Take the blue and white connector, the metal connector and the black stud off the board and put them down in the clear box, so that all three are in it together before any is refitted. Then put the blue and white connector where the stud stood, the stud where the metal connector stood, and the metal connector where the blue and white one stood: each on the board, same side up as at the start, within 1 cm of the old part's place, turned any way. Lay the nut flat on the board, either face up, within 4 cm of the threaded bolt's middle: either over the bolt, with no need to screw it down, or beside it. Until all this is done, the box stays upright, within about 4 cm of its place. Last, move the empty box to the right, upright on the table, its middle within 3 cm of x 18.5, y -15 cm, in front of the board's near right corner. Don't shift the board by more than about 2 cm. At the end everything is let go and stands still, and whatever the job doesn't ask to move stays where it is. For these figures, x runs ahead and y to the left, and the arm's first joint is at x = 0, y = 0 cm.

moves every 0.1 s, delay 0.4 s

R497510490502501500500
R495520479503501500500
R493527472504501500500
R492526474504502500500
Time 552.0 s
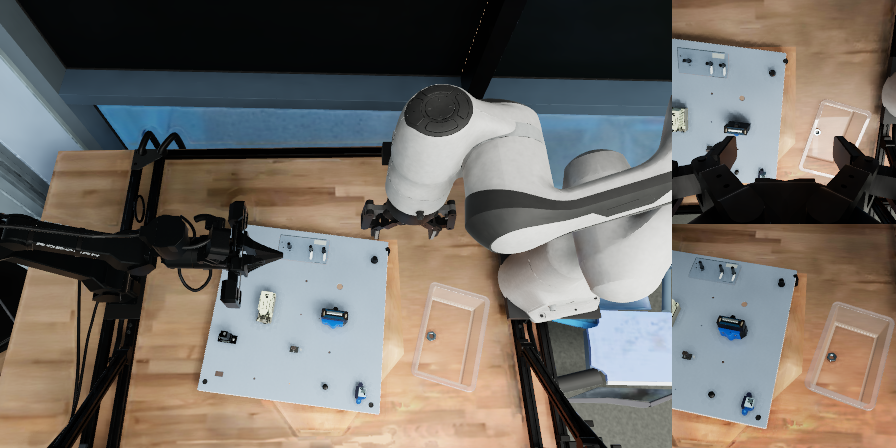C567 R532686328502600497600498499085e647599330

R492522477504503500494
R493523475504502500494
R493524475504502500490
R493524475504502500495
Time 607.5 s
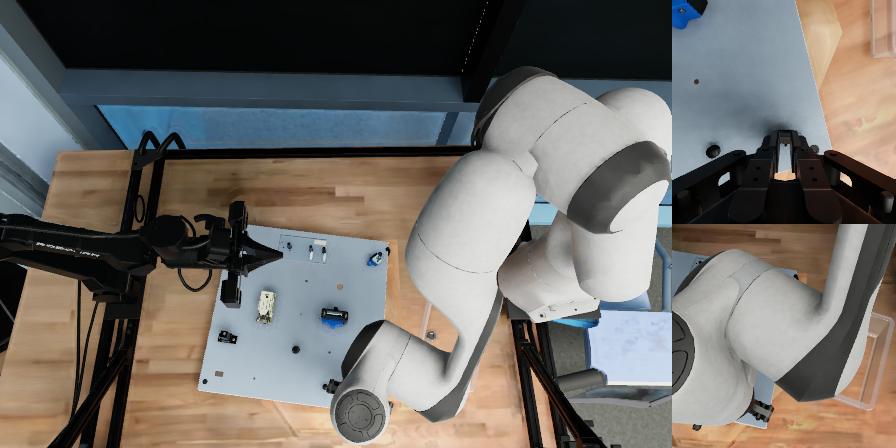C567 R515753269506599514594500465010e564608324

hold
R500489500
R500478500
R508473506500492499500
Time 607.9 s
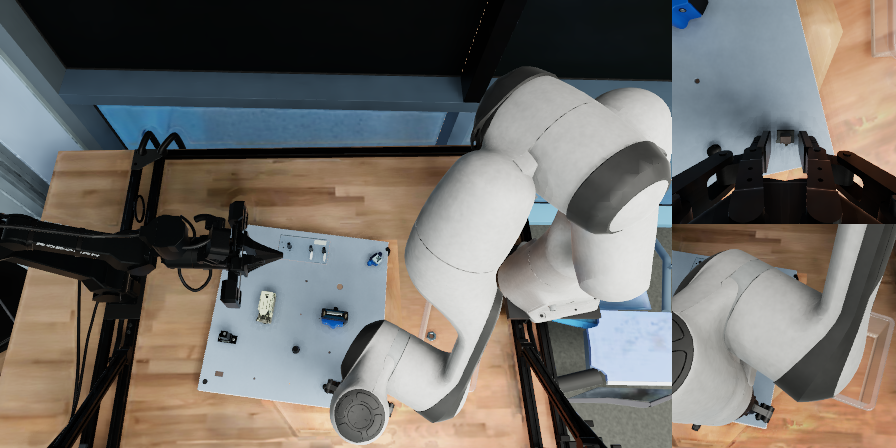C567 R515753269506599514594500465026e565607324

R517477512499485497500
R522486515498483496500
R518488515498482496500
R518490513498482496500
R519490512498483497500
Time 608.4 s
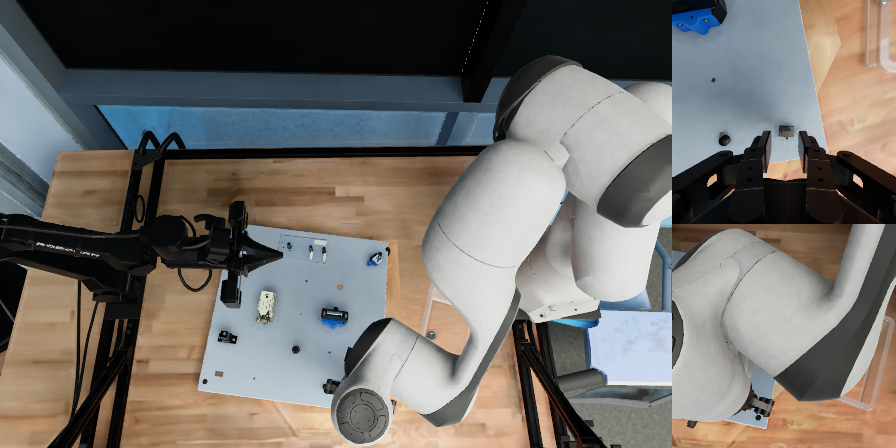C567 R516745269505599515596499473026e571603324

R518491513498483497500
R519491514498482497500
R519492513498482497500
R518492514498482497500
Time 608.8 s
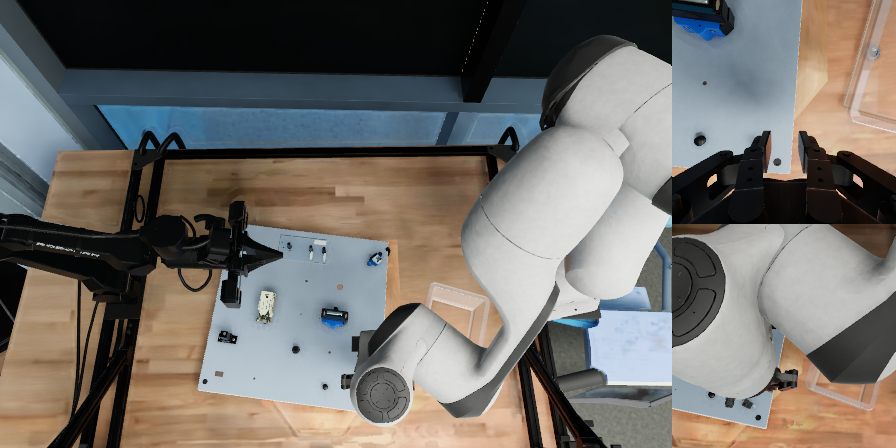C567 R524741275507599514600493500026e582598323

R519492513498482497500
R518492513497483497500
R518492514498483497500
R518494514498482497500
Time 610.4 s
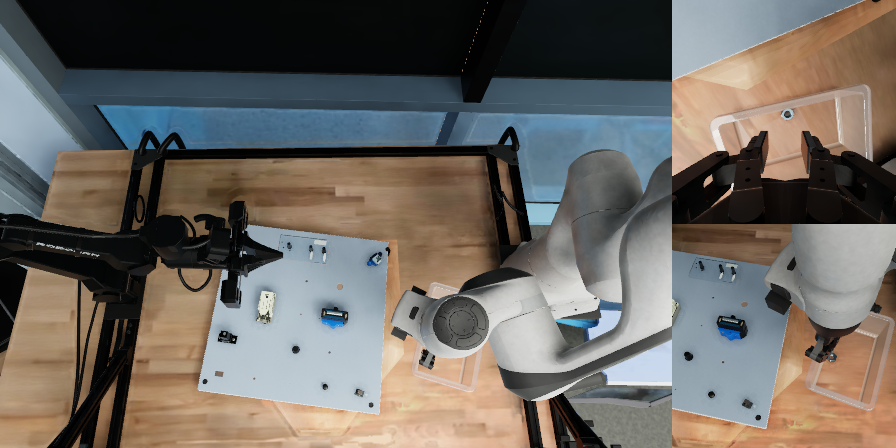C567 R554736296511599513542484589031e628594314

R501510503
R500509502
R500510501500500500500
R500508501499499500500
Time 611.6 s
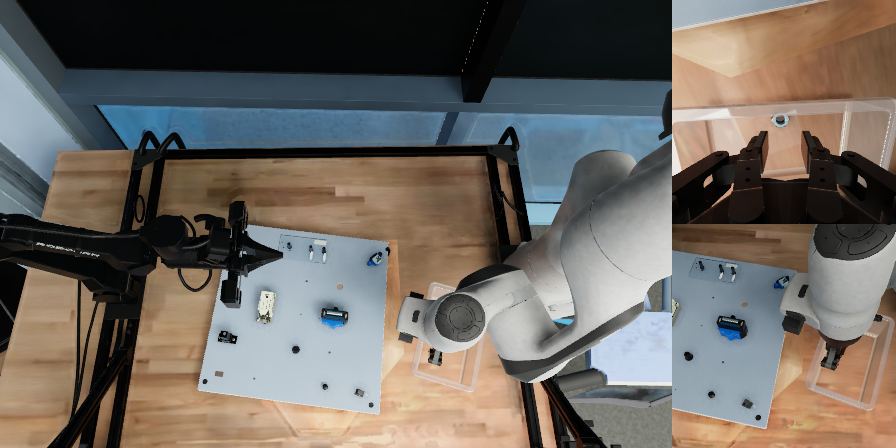C567 R557751299512599511529486595031e608593315

hold
R501508500500500502500
R501515500
R503519499498500502500
R500515499
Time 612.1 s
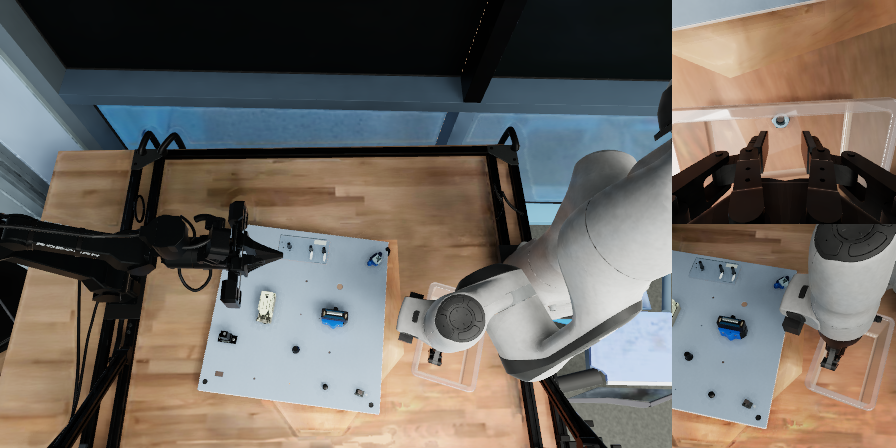C567 R558751299512599511529486595031e606593316

R499508500
R499507499
R498507499
R500508500
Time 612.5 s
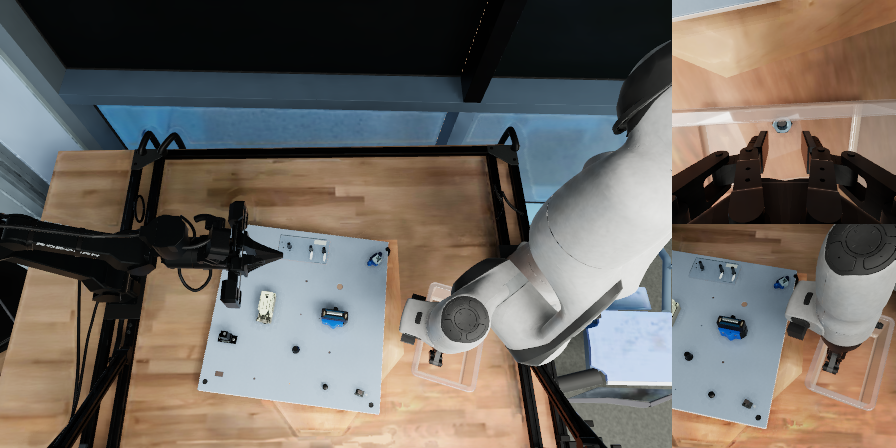C567 R558756299509599510529487595031e596594319

R499508500
R498507499
R500505499500500500469
R500502501500500500469
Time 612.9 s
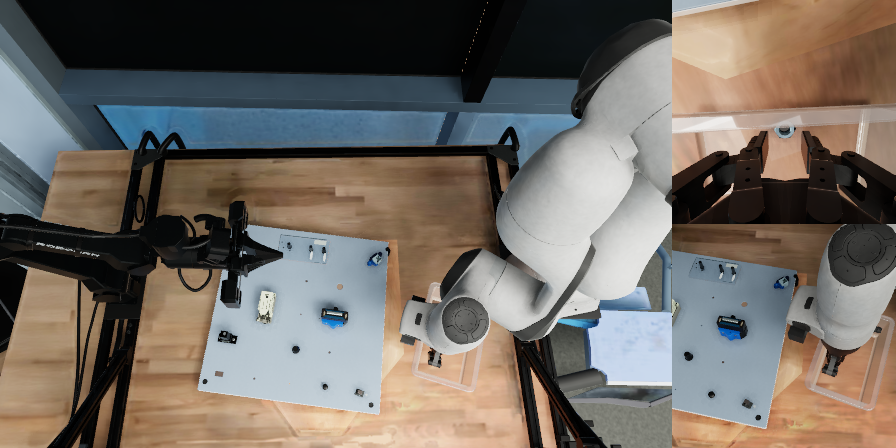C567 R558759299509599510529488595031e587596324

R499500500500500500472
R499500500500500500479
R499500500500500500479
R500500500500500500479
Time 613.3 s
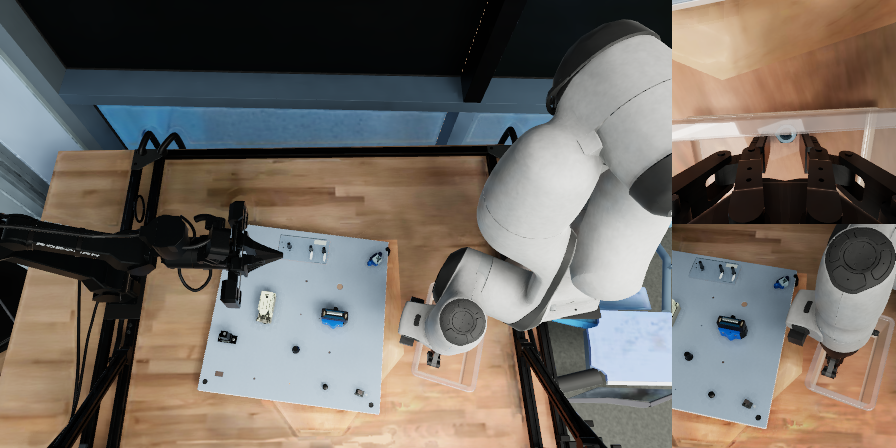C567 R558762299509599510529488595025e581598326

R500492500
R500483500
R498467501501499499490
R498456500503499498490e608488459
R490447492e609495471
R484438483498500499490e607500483
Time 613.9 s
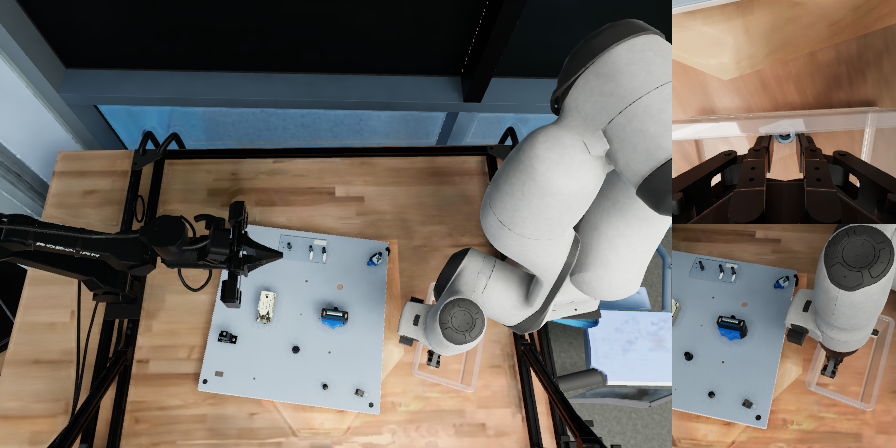C567 R558760298509599509530488595021e585597325

R478446473495500500490e572502492
R476465473495499499490e524502499
R472494485
R469504489
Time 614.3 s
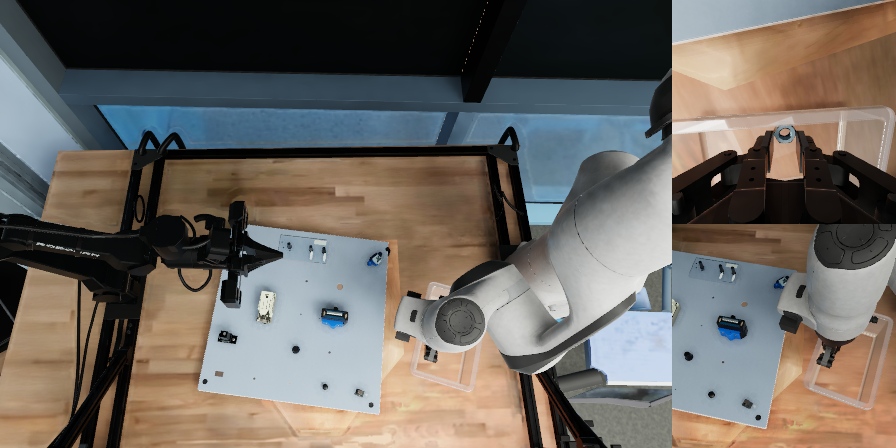C567 R554749300509598515530483594021e606593315

R469503483
R472504482
R472509484500500501490
R469511485
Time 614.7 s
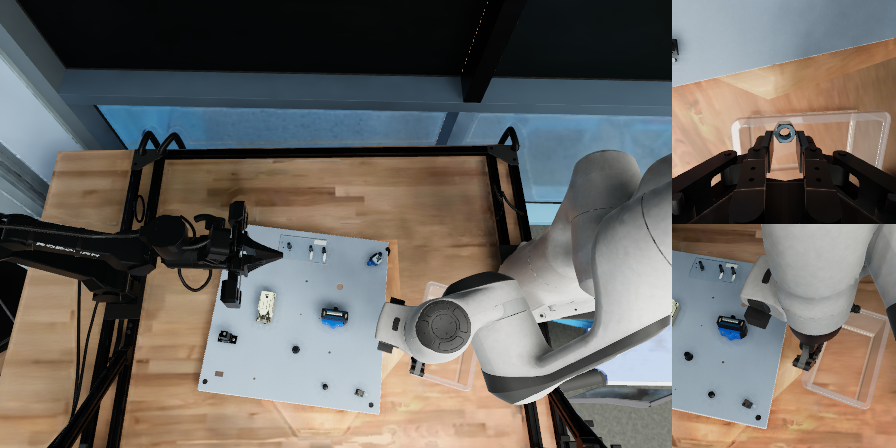C567 R543736291509599510529488595021e617593314

R471512486
R471511484
R470511484
R470510485
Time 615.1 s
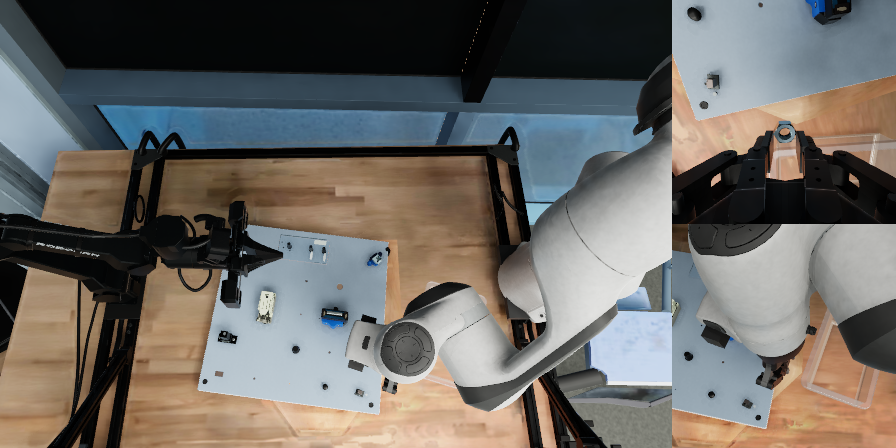C567 R531739284508599510529488595021e599594317

R472511485
R475510487
R483507492
R487508495
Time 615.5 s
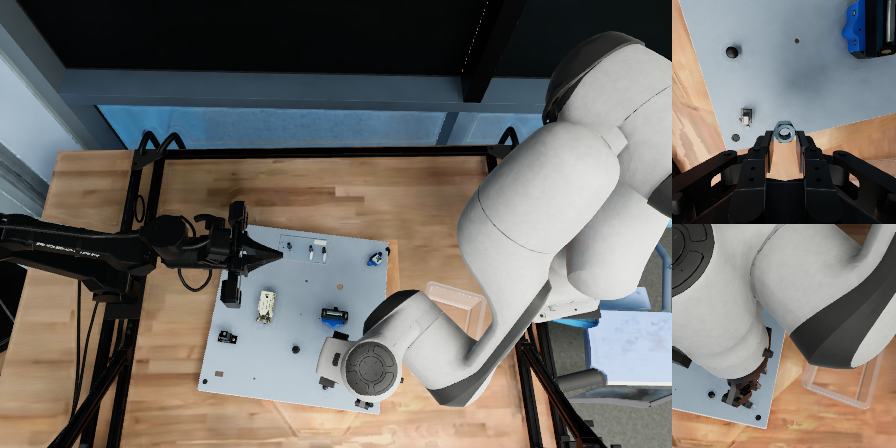C567 R519743277508599509529489595021e579599324

R489509495
R489511494
R490509496
R492506498
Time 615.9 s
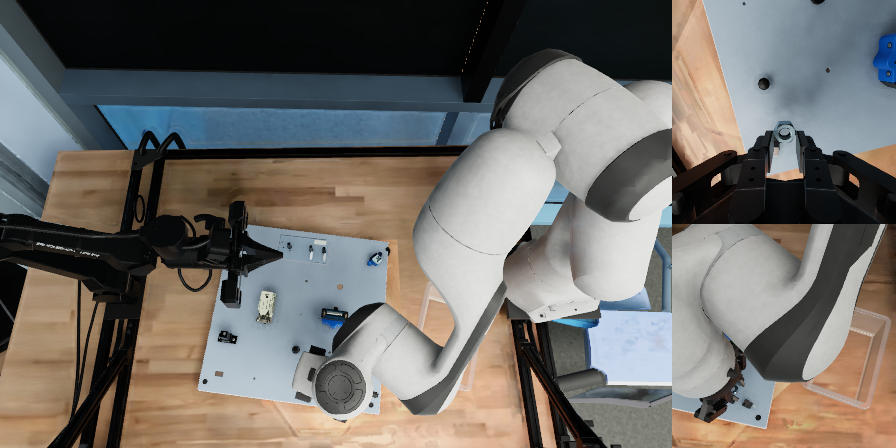C567 R511747273508599509529489595021e568605326

R496504498
R498506499
R499507501
R498509501
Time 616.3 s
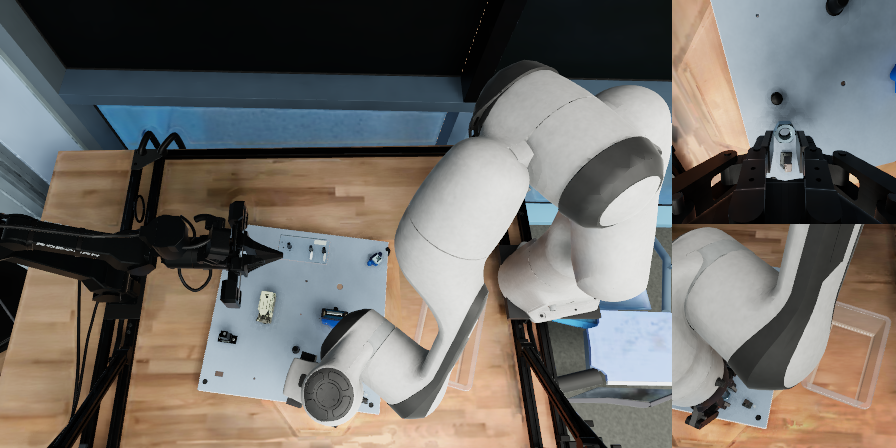C567 R507750271508599509529489595021e563608326

R498508500
R499505500
hold
R499500500501500500514
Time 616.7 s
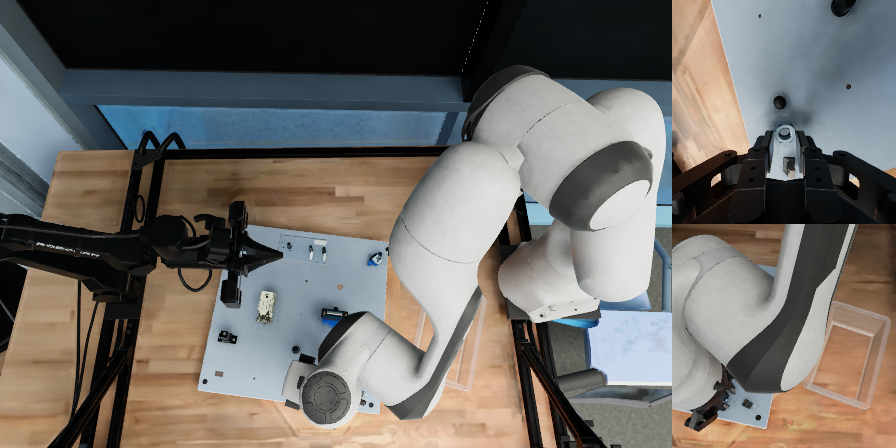C567 R506752270509599510529488595021e561610325

R499501501501500500512
R499501501500500500512
R499501501500500500506
hold
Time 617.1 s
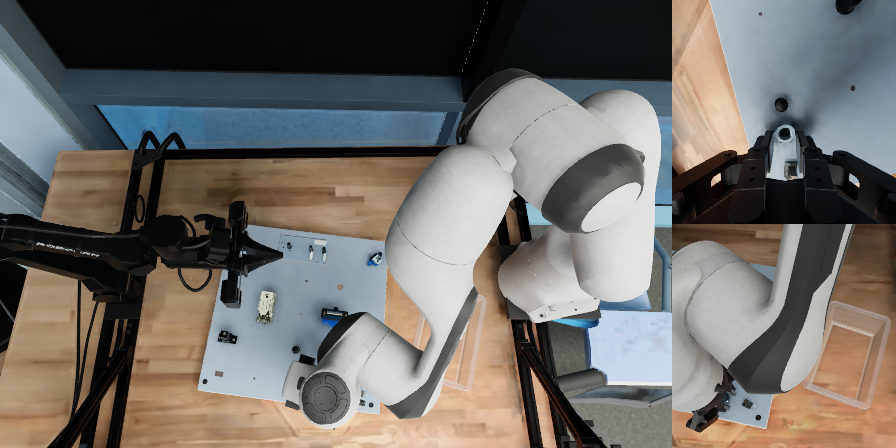C567 R506754270509599510529488595021e560611325

hold
hold
hold
R500489499
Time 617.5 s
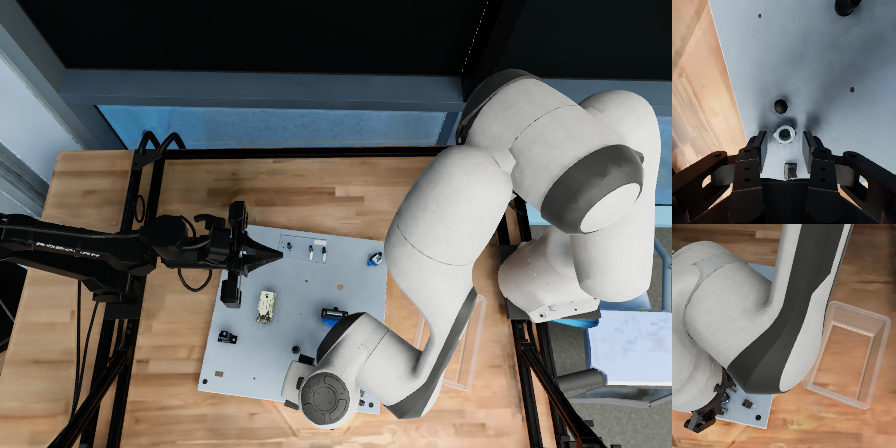C567 R506754270509599510529488595033e560611325

R500478499
R507475506500509500500
R516481512501517501500
R522493516501519501500
R521495513501519502500
R520496514501519502500
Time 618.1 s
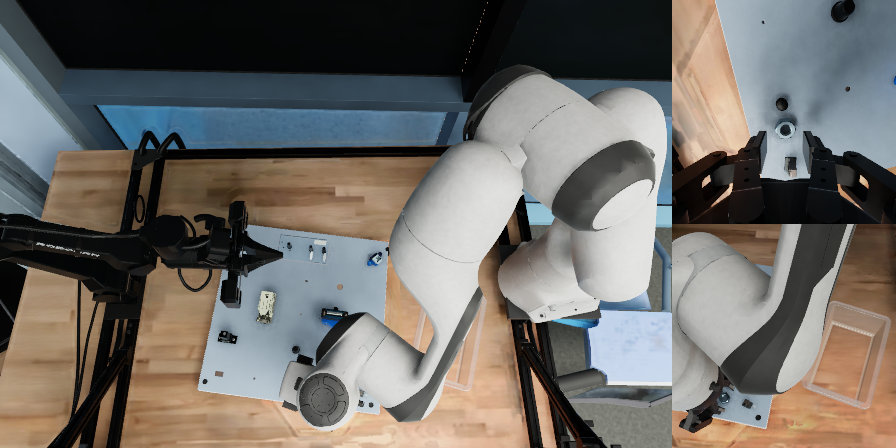C567 R506749270509599510532488594033e563608325

R520496515501519502500
R521497515500519501500
R520497514500518501500
R520497514501519502500
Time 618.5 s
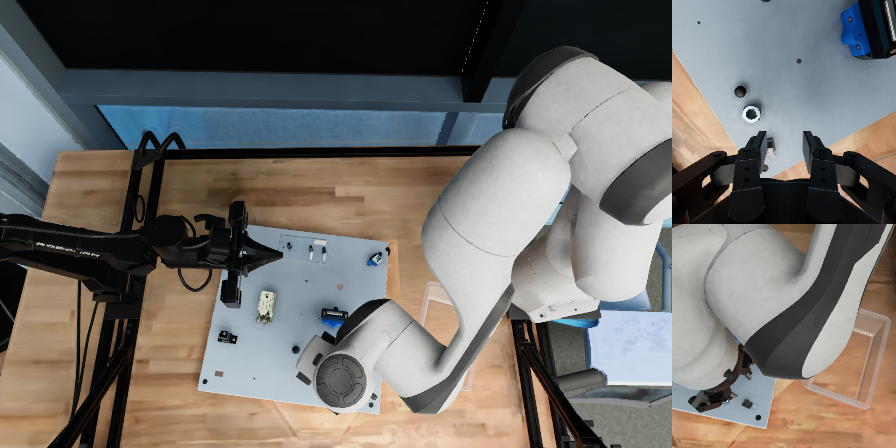C567 R513745276510599510557486581033e573602324

R520497514502519502500
R520497515501519502500
R519497515501519501500
R520498515501519501500
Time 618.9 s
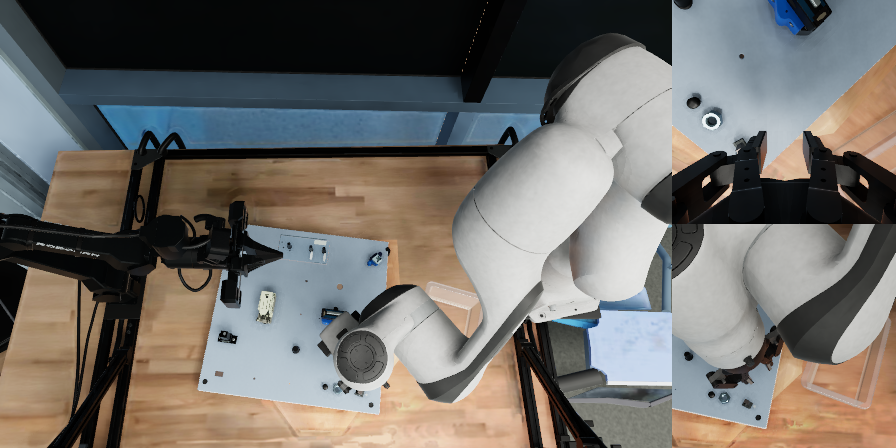C567 R521744282511599508577486562033e581598323

R520498514502519501500
R520497514502519502500
R520497515502519502500
R520497514501519502500
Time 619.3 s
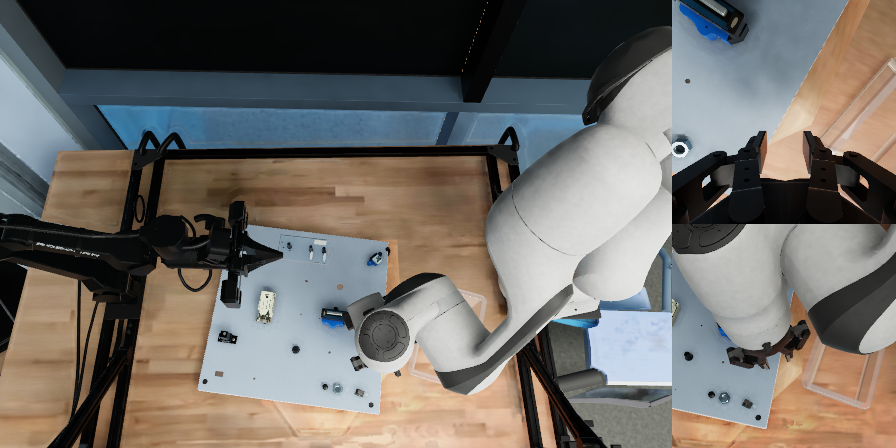C567 R529743288512599507592486537033e591595321

R519498514501518502500
R511499509501510501500
R510499507501509501500
R509498506500511501500
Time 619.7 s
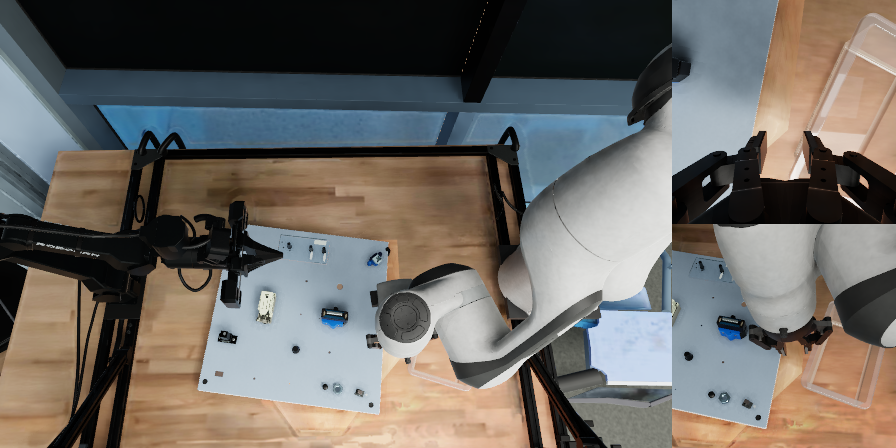C567 R537742294512599507599487509033e601593318

R511498509501510501500
R509498508501508501500
R507499505501506500500
R506499505500506500500
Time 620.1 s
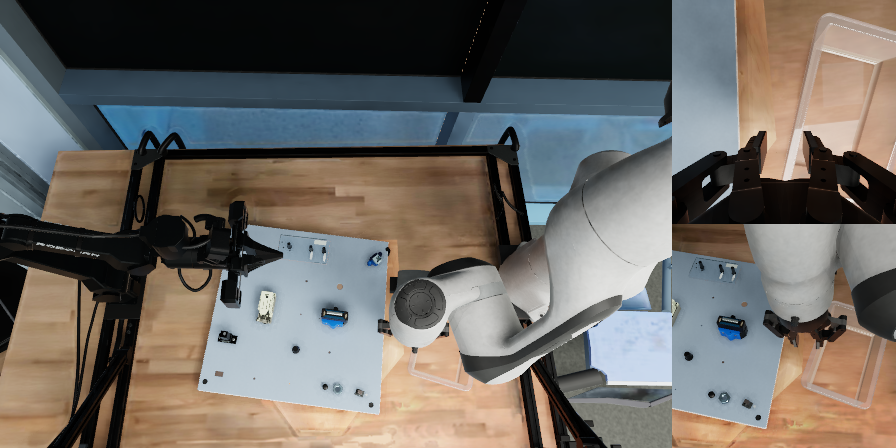C567 R542742297512599506599488490033e608592316

R506499505500506500500
R506499505500506501500
R507499505501506501500
R504499503501503501500
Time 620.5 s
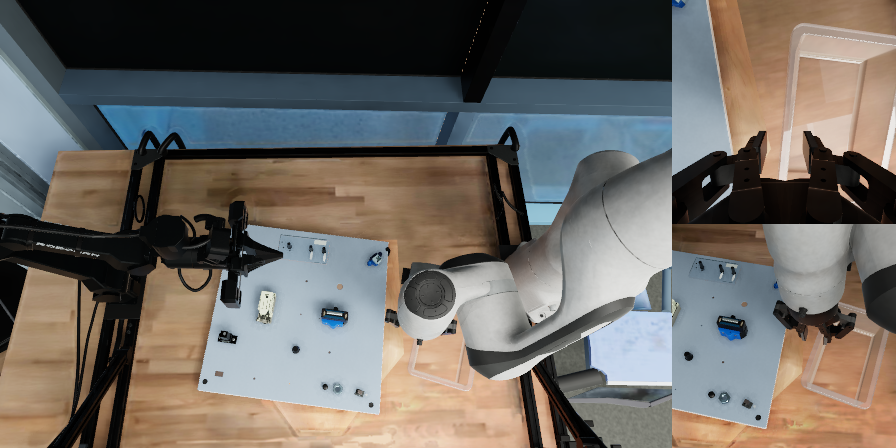C567 R546742300513599506597489480033e613592315

R502499501
hold
hold
hold
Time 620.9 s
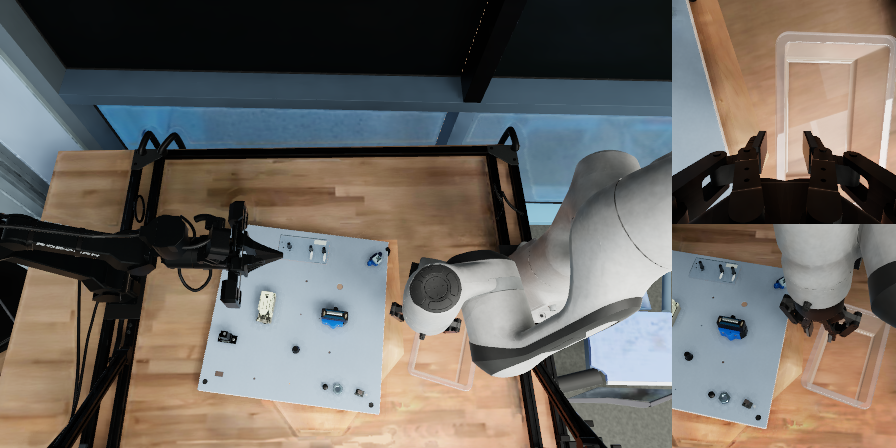C567 R548742302513599505595489472033e616593315

R500509501
R500517501
R500521501
R499516501
R499510501
R499506500
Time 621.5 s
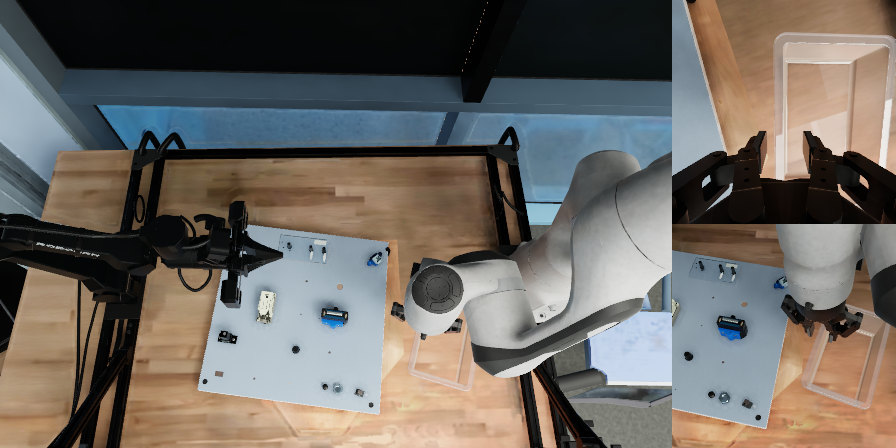C567 R549743302512599506595490472033e615593315

R499507500
R499507500
R500508500
R500508500
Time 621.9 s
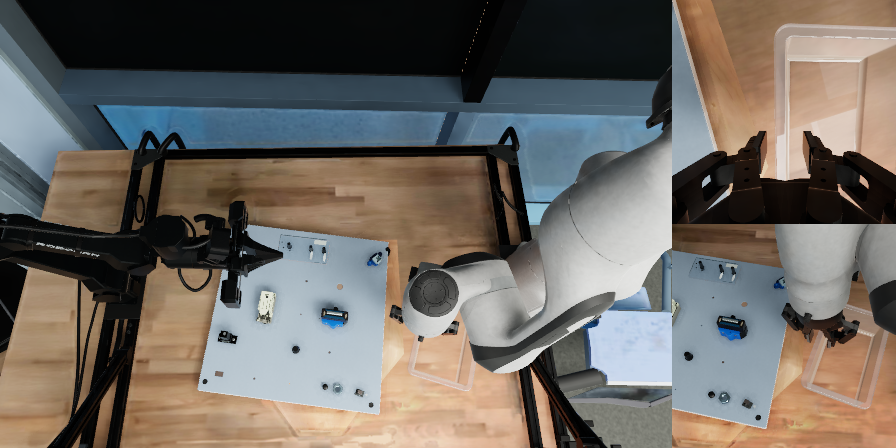C567 R549749302513599506595490472033e604593317

R499507500
R499505499500501500467
R499502500500501500467
R499500500500500500470
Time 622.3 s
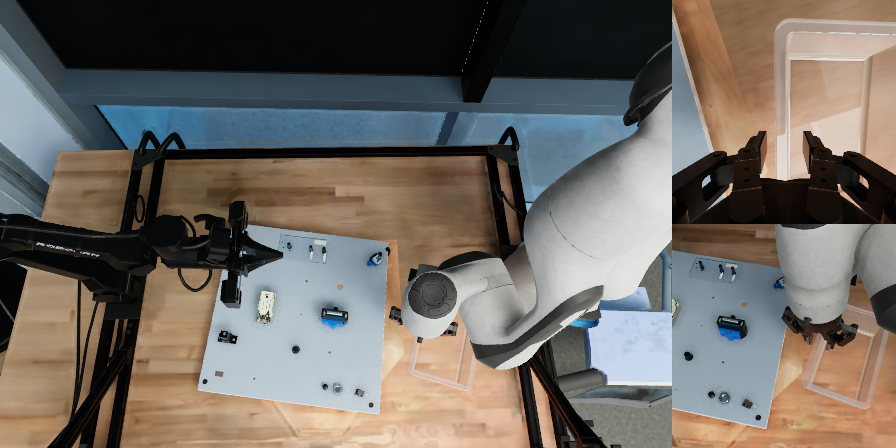C567 R549752302513599506595490472033e599593319

R500500500500500500479
R500500500500500500488
R500500500500500500488
R500492500500500500488
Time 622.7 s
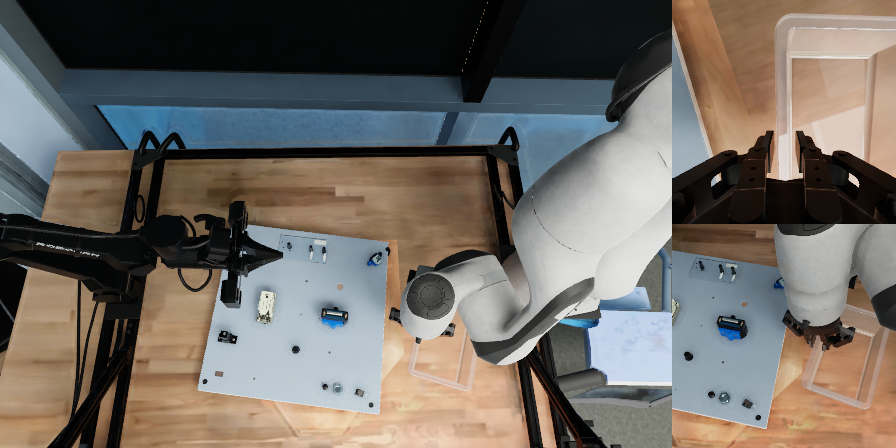C567 R548753302513599505595489471017e595594320

R500483500
R501480513500498500490
R503484526500496500490
R503494538500496499490
R501498537500496498490
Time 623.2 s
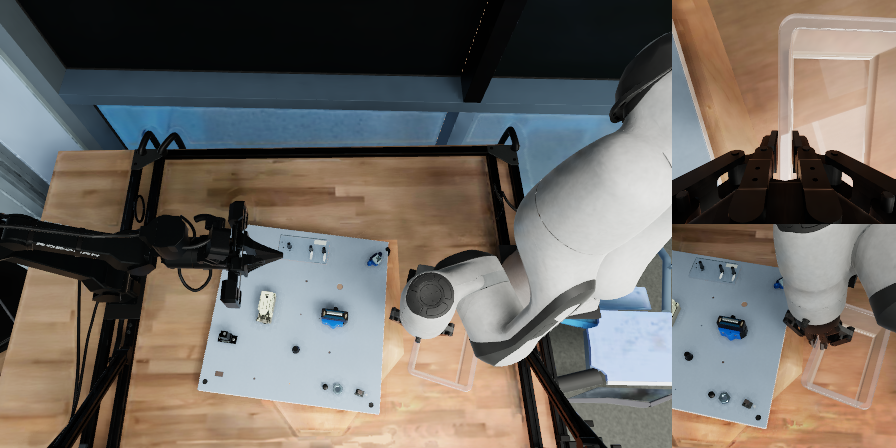C567 R548752302513599505595489471012e598593319

R500500534500496498490
R500500536500496498490
R501500537500496499490
R500500536500496499490
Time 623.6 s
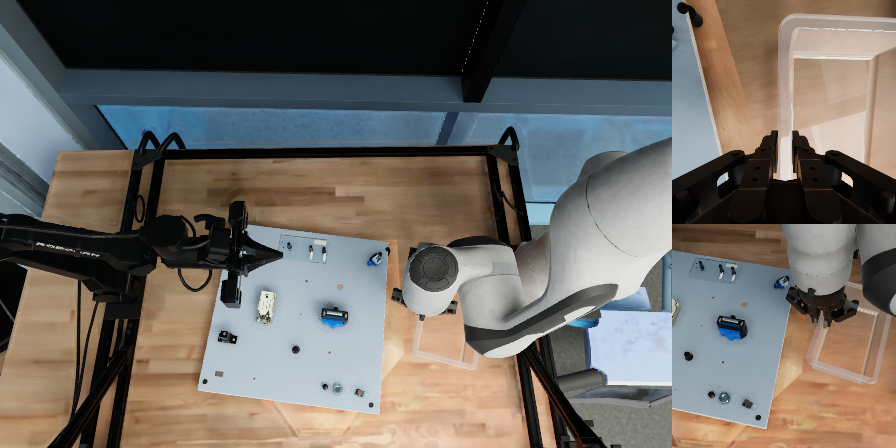C567 R549746313513599506596489475012e610592316

R500500536499496499490
R500501536499496499490
R501502535499496500490
R500502534499496501490
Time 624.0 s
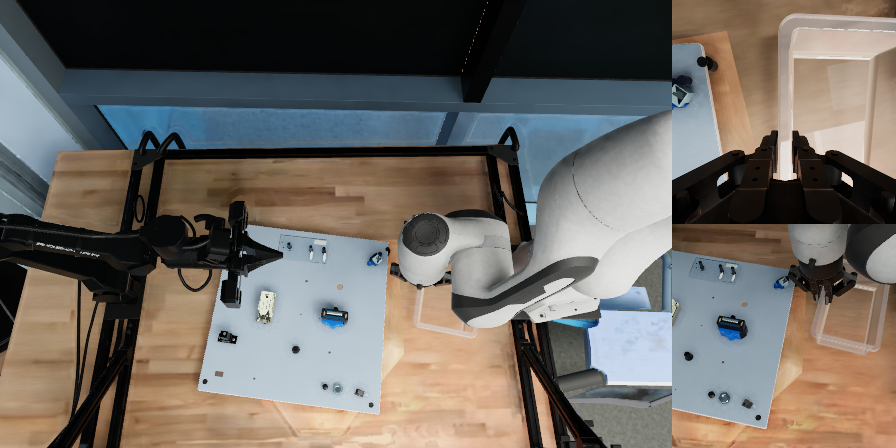C567 R549747327516599507597486481012e609592318

R501501535499496502490
R501501536500496502490
R501502535500496502490
R501502530500496501490
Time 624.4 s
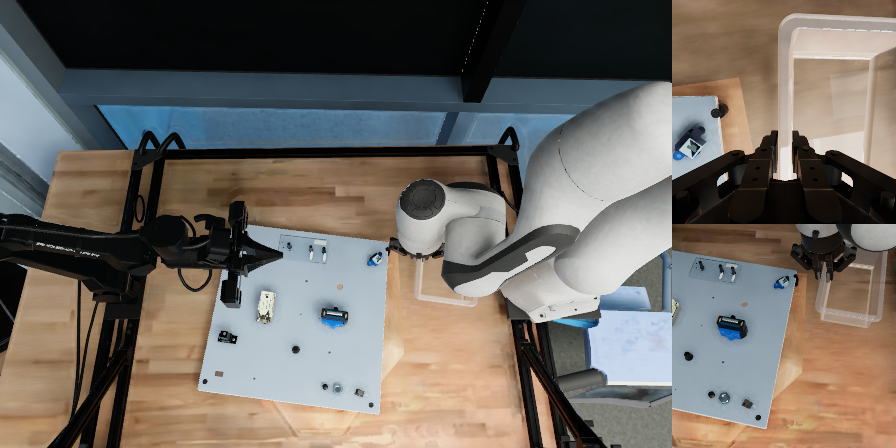C567 R550747342516599507598485486012e606592321

R500501521
R499504516500498501490
R499507513500497501490
R501508514
